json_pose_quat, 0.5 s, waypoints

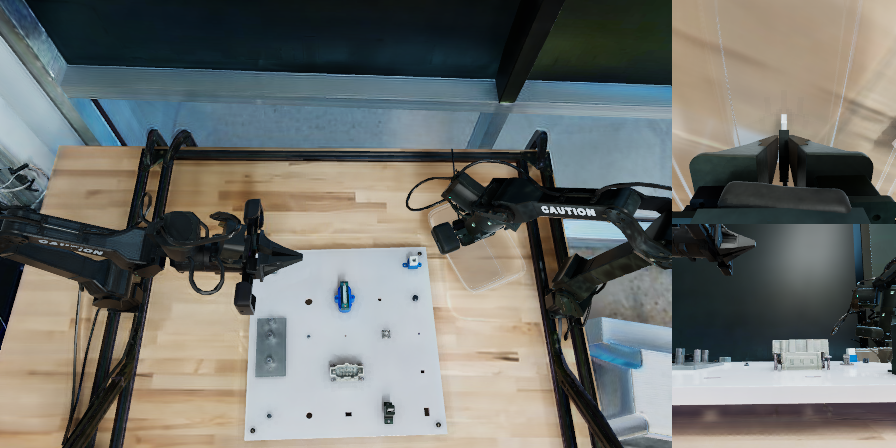R 186 -157 28, 9 -19 -98, 93 38 1, 7. Camera 480 297 1044, -1 -43 -90, -100 1 1
{"arm": {"position": [0.186, -0.157, 0.028], "rotation": [0.090, 0.555, 0.825, -0.054], "gripper": 0.007}}

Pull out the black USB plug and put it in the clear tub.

{"arm": {"position": [0.186, -0.158, 0.027], "gripper": 0.028}}
